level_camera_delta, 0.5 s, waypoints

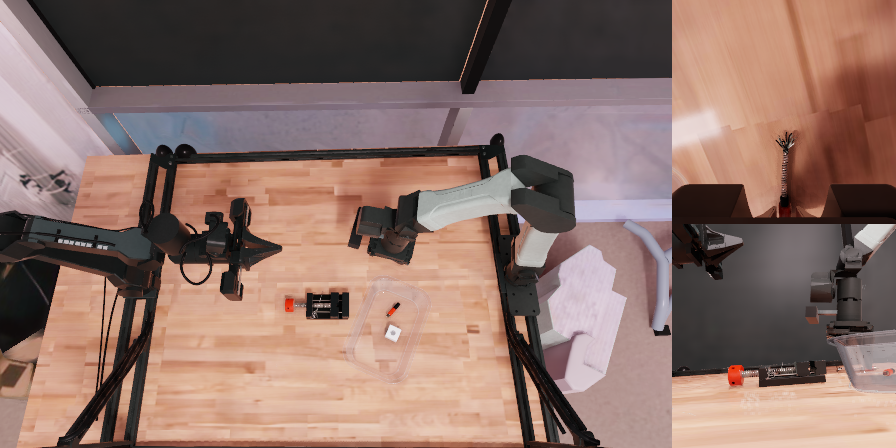R 152 1055 368, -12 99 3, 26 0 96, 17. Camera 1072, -1 92 40, 100 1 0

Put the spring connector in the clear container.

R509442497500501496483
